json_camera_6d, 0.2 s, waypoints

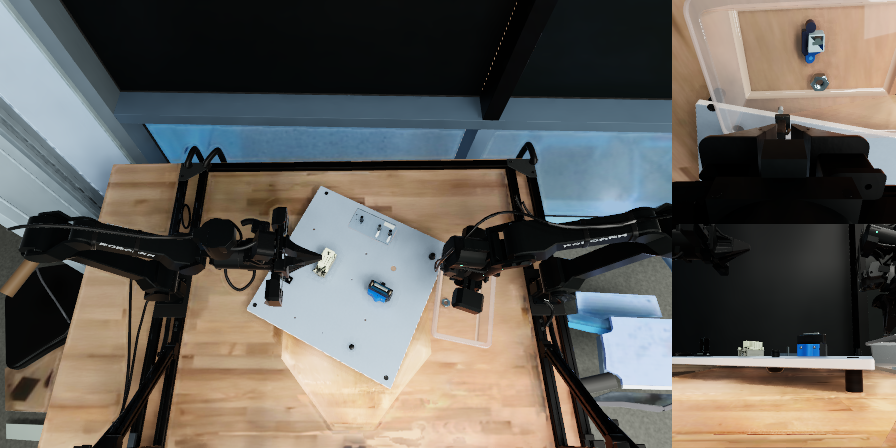R 276 120 1001, -24 34 91, -25 88 -39, 11. Camera 1054, -2 -43 -90
{"arm": {"position": [0.276, 0.120, 1.001], "rotation": [0.936, 0.326, 0.131, -0.253, 0.884, -0.394], "gripper": 0.011}}

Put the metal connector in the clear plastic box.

{"arm": {"position": [0.286, 0.131, 1.027], "rotation": [0.938, 0.320, 0.135, -0.246, 0.885, -0.395], "gripper": 0.000}}
